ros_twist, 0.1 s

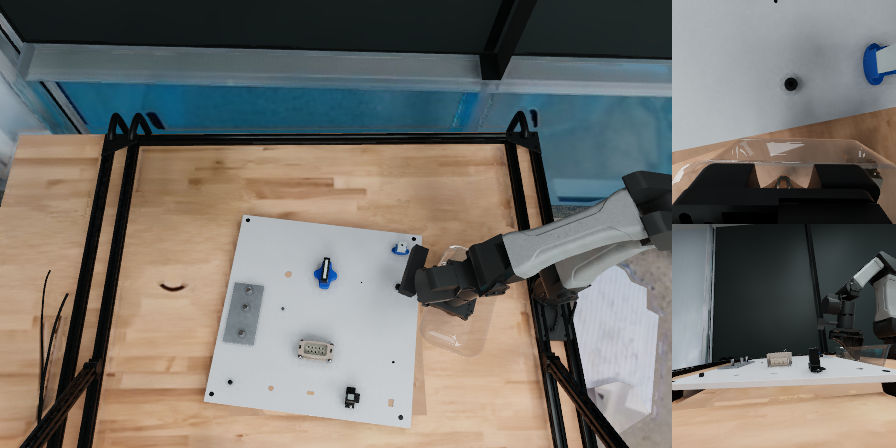R 199 41 29, 20 -6 -98, -34 -94 -1, 14. Camera 450 313 1056, -2 -41 -91, -100 1 2

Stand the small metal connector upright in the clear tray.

twist: {linear: {x: 0.004, y: 0.003, z: 0.002}, angular: {x: 0.00, y: 0.00, z: 0.00}}
gripper: {position: 0.000}
